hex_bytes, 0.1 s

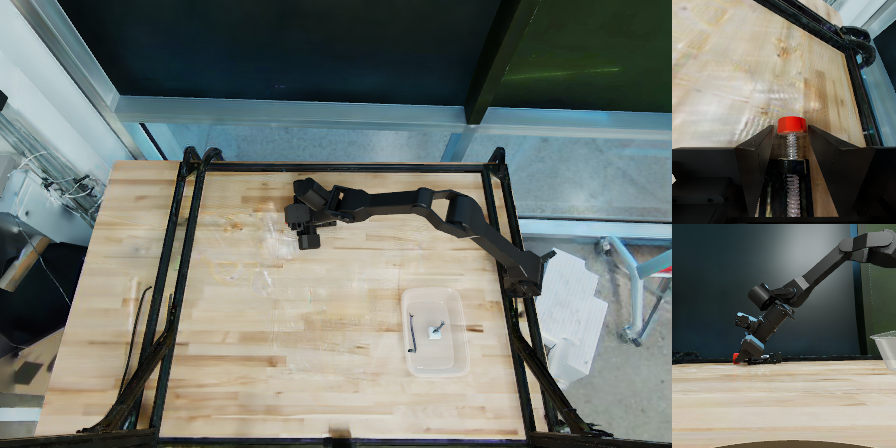R -122 1007 497, -68 70 21, -10 -37 92, 40. Camera 1034, 0 90 43, 100 0 0

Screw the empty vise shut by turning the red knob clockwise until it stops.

80B80F803851802846838
